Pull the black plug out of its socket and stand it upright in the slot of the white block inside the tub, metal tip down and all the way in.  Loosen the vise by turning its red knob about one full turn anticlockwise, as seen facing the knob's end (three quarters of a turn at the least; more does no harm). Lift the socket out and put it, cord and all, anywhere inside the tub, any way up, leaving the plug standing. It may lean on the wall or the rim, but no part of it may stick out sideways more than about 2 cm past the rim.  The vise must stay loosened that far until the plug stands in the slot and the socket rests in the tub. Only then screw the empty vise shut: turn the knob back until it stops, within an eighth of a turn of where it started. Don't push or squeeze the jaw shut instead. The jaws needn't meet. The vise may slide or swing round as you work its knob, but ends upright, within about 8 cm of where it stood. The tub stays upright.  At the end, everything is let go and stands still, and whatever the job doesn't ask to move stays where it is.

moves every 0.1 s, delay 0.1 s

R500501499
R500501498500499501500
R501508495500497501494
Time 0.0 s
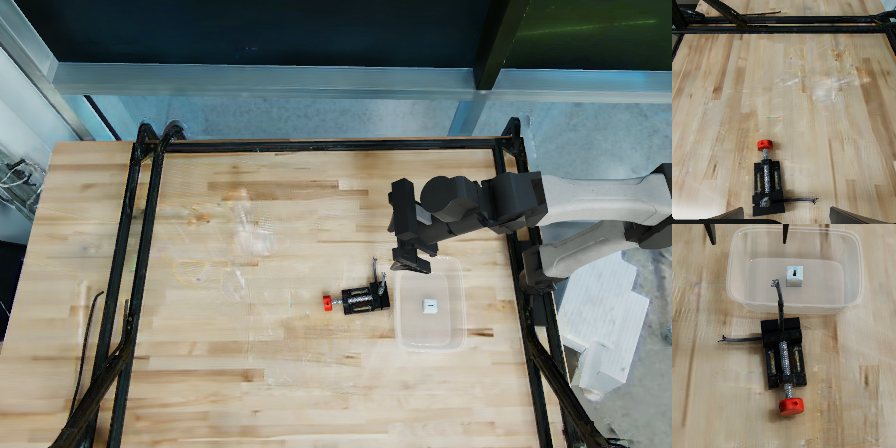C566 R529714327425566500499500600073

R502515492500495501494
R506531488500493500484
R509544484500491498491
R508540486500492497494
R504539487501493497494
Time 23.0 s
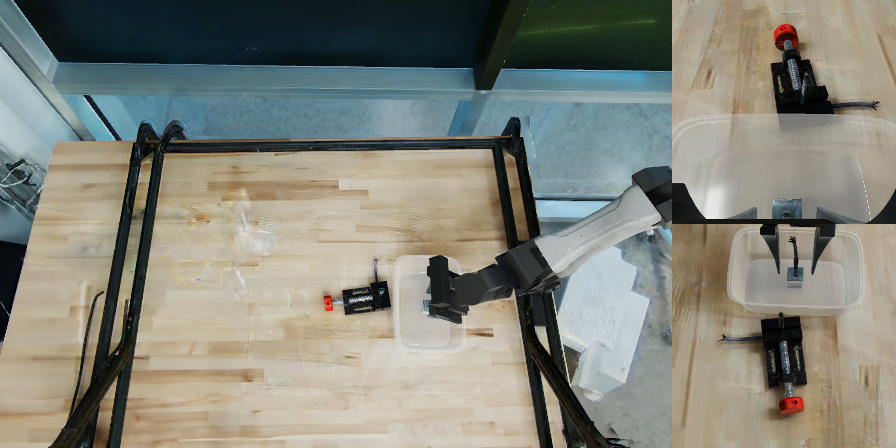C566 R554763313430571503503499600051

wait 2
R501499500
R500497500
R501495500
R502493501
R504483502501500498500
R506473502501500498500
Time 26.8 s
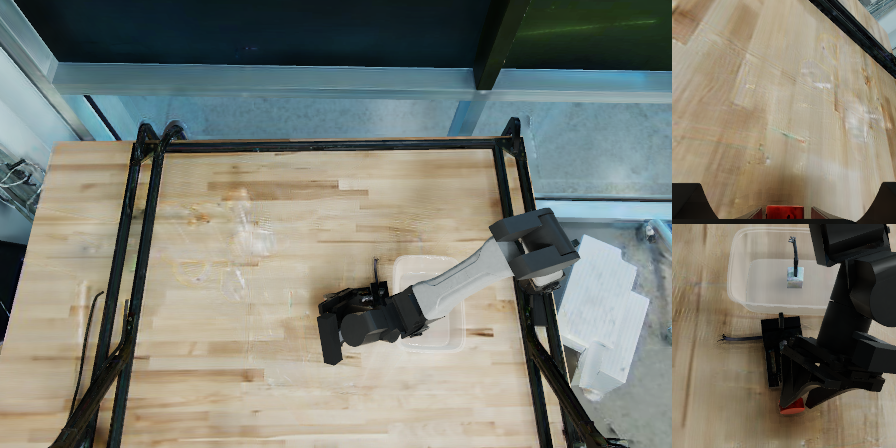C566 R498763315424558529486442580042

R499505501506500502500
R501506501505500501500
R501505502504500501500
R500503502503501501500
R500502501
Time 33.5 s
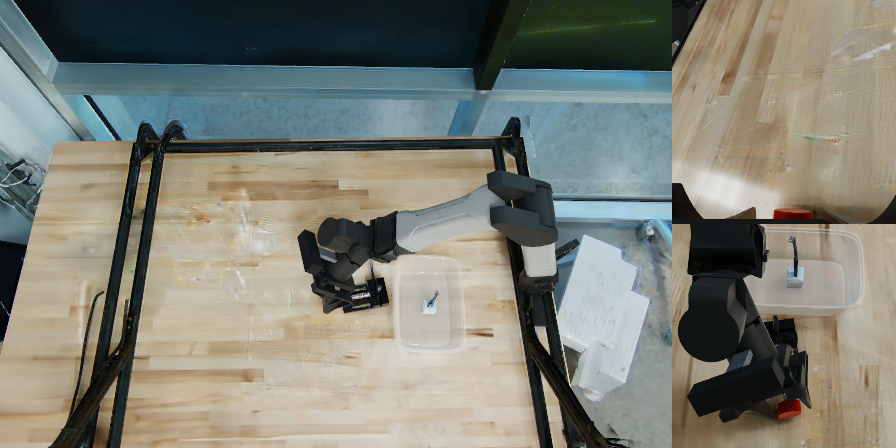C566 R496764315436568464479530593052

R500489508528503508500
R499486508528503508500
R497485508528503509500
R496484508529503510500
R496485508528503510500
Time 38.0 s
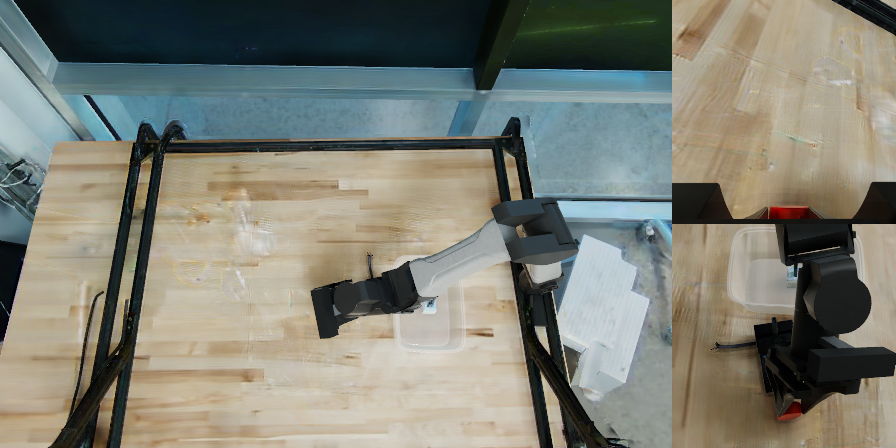C566 R496765316426567507480468593032

R505499492471497491490
R506499492471497491490
R506499493471497491490
R506499493471497491490
R504498492471497491490
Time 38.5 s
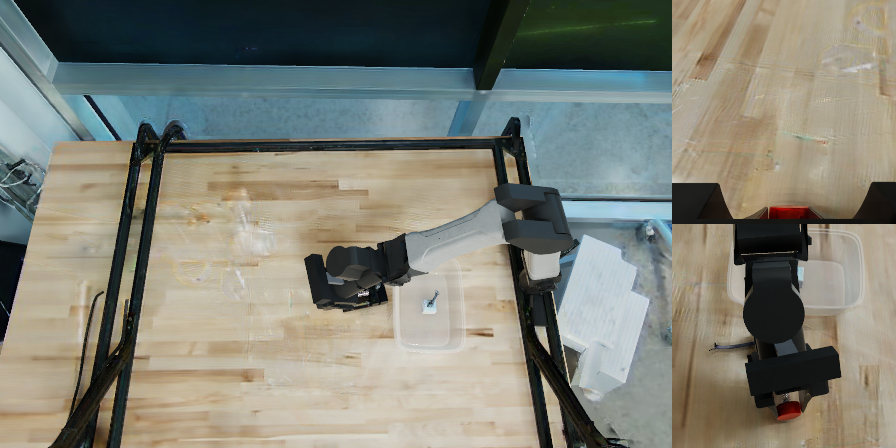C566 R497765316431570483479503598032

R502498491471497492490
R501497491471497493490
R501497492471497493490
R501496492471497493490
R500496492471497493490
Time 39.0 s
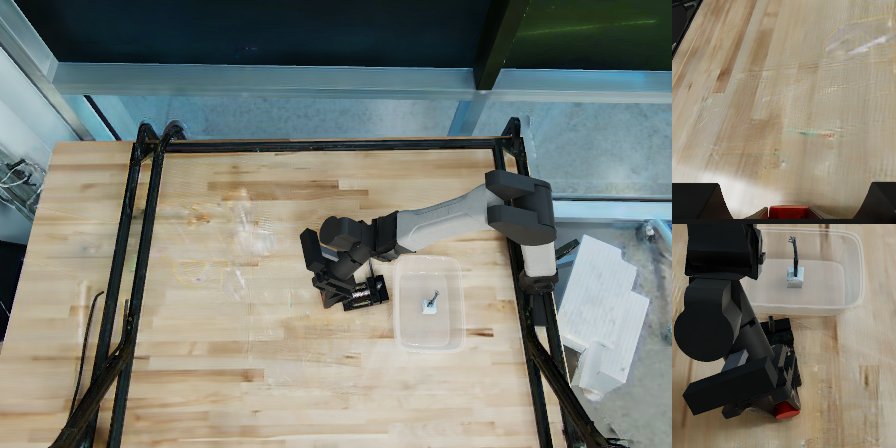C566 R497766317436565459481538591032

R500496493471497494490
R500496493471497494490
R500495494471497494490
R500495494471497495490
R500495495472497495490
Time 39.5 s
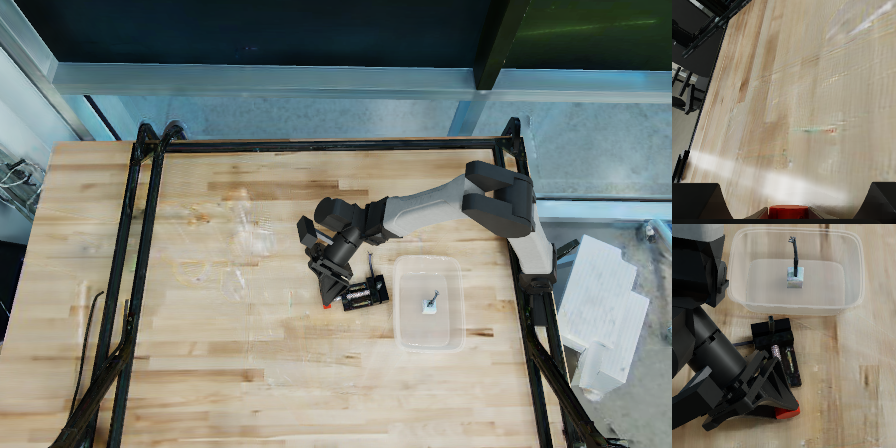C566 R497766317441552439485568572032

R500496495475497496490
R500497496478497496490
R500498496485498497514
R500498497491498498511
R500498499498498500510
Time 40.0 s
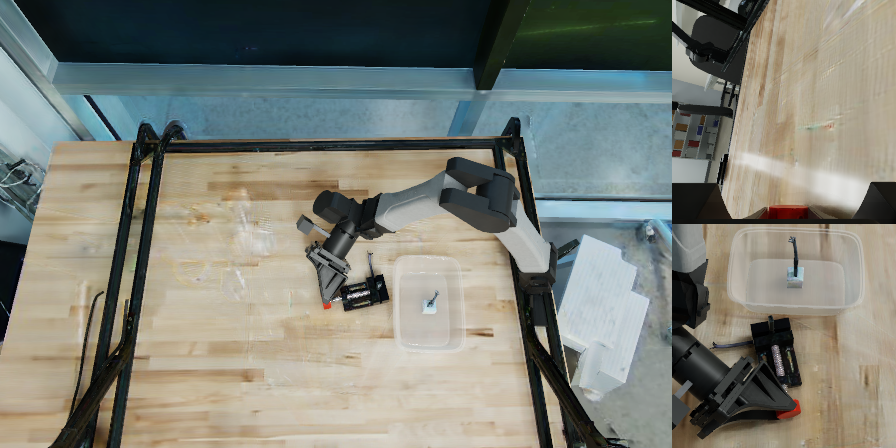C566 R497765316444536425488586550045

R499502502505498500500
R499501503512497502504
R498499505518497503505
R497497507524498506507
R496495508528499507506
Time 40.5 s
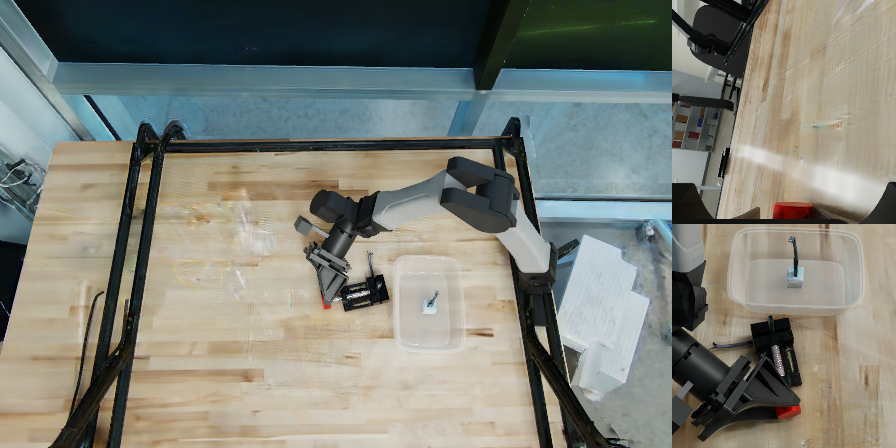C566 R498765316447540426486583555046

R495494510531501509507
R493493513533502510500
R493491511533502511500
R495491509532502511500
R498493506532502510500
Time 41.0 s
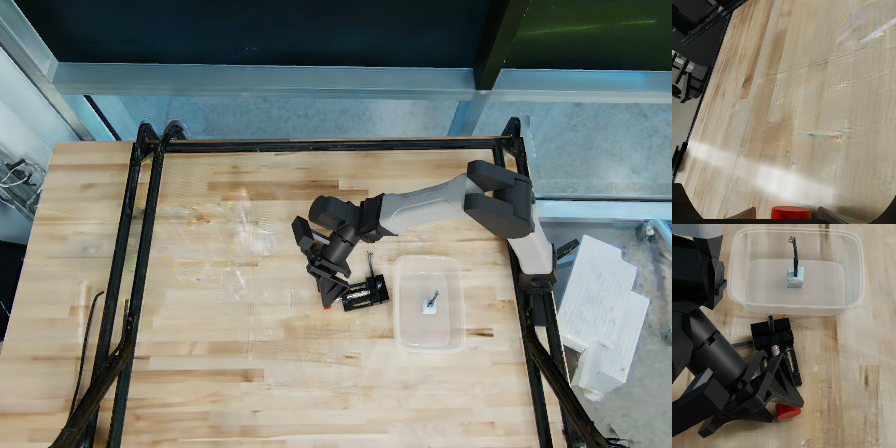C566 R496763317443558442479558579052

R500496506531502509500
R500496507531502509500
R499494508531503510500
R497491509531503511500
R495488508531503513500
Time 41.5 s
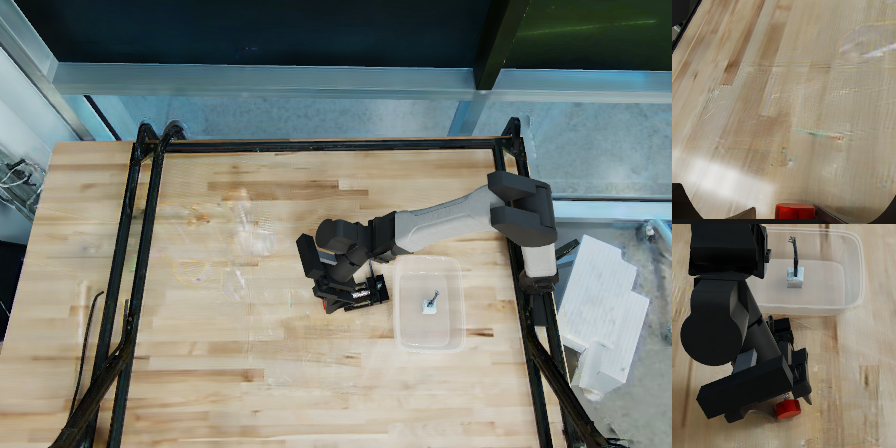C566 R498764315439570463475527593052

R493486508531502513500
R493486509531502514500
R493486509531503514500
R493486509530503514500
R493485508530503514500
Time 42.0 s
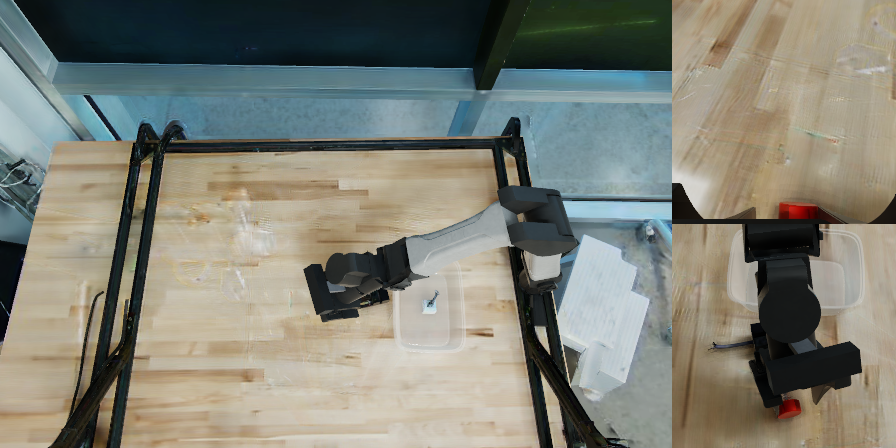C566 R498765314433573488472491596052

R493484508529502514500
R493485508529502514500
R493486508529502514500
R493490509527503513489
R494495509524503511489
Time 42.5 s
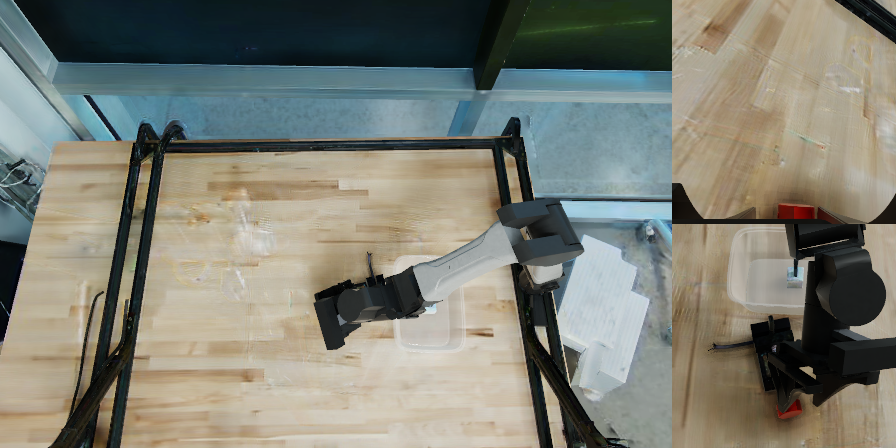C566 R498763313425565510473456586050

R495499510518503508494
R498503511513502505506
R498504510510502504500
R498502507508501503500
R498503505506501502500
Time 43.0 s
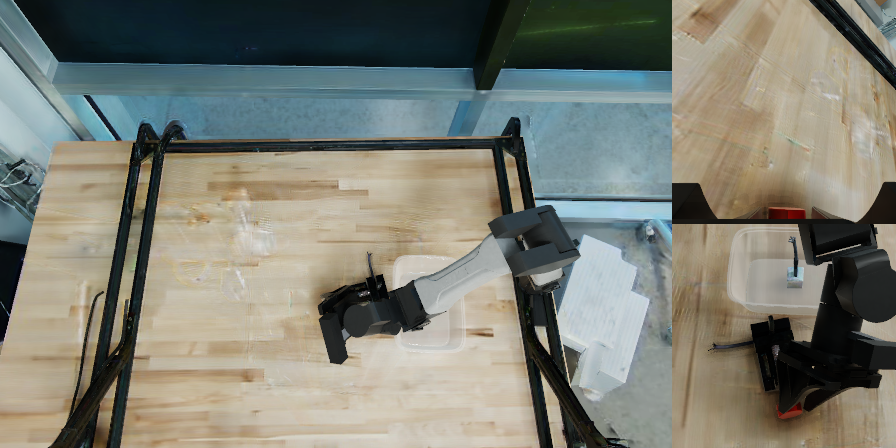C566 R496764315421557522478440577043

R500504504504501501500
R501504503503501501500
R501504503
R501504503
R501503503
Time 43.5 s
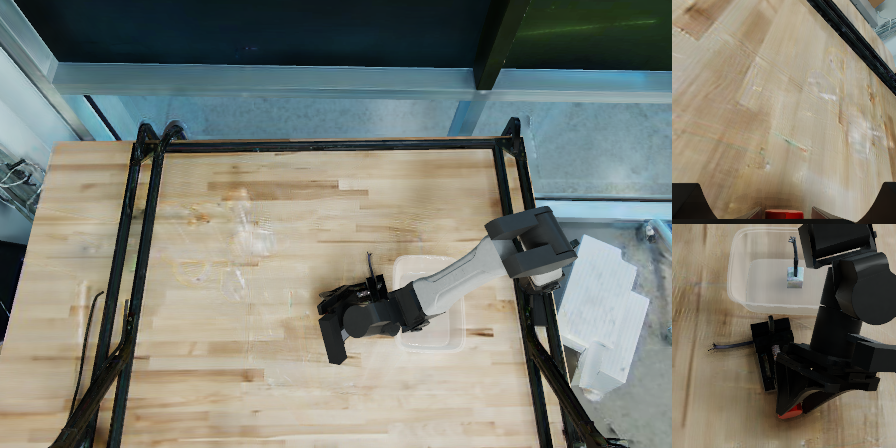C566 R496764316420556522478439576043

R501503503
R502503503
R501503502
R501502501
hold
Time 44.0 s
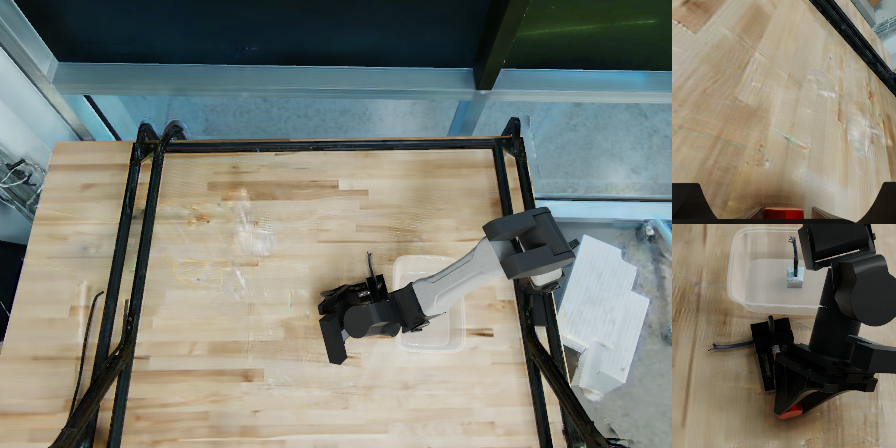C566 R497765317421556524479437575043

hold
hold
hold
hold
hold
R500500500500500500475
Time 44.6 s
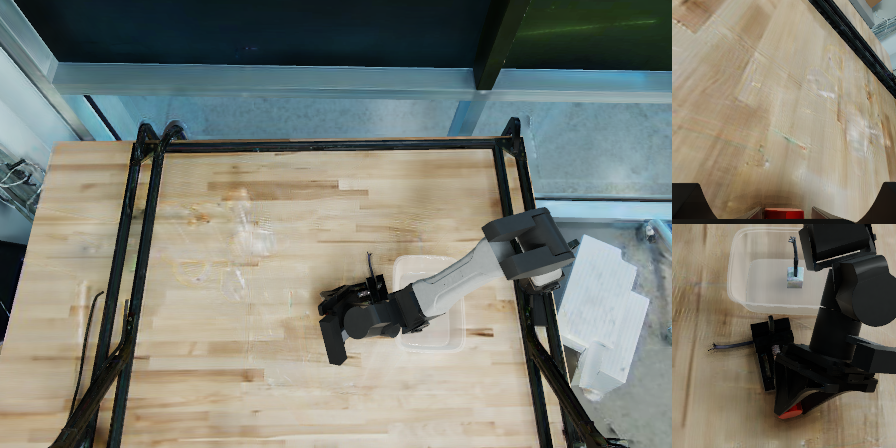C566 R496765316420555524479437575043

R500500500500500500475
R500499500500500500486
R499498500500500500486
R499498500500500500486
R499498500
R499498499499499500490
R500499499497499499490
R500499497493499498490
R501500496489499497490
R502500493482499494490
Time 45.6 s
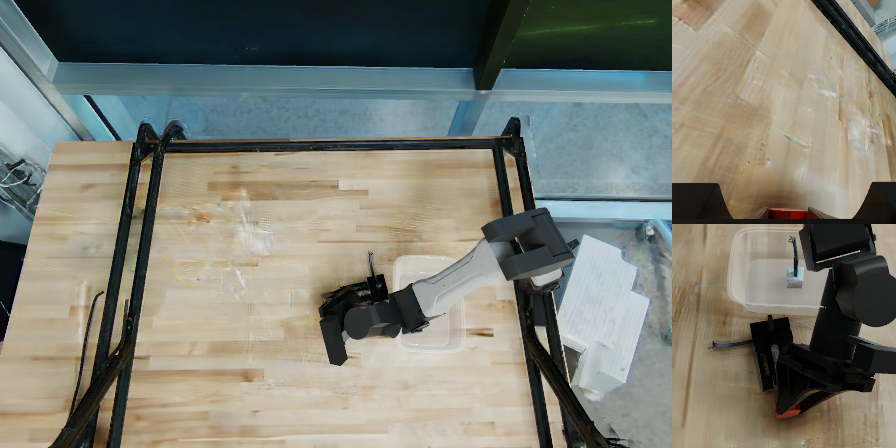C566 R497766316421556524479437575032

R502500491476499492490
R503500491471498491490
R503500490469498490490
R504500490468497490490
R505501489468497489490
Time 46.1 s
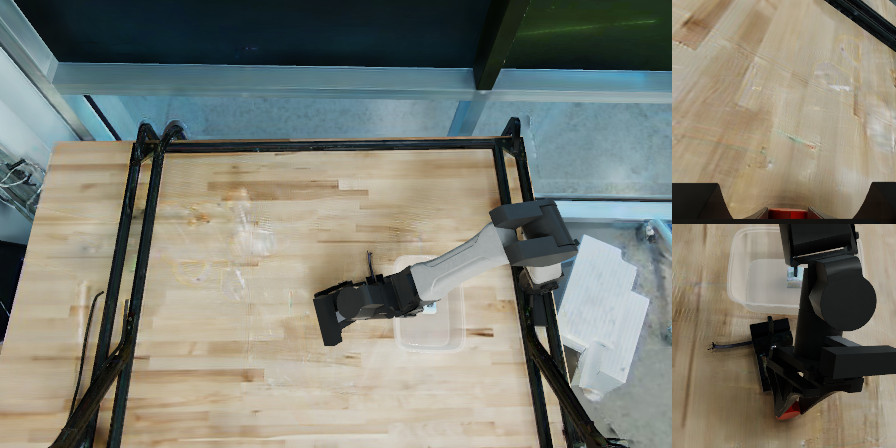C566 R496766317425565507476463590032

R506501489468497489490
R507501489468497488490
R508501489468497488490
R508500489468497488490
R507500489468497489490
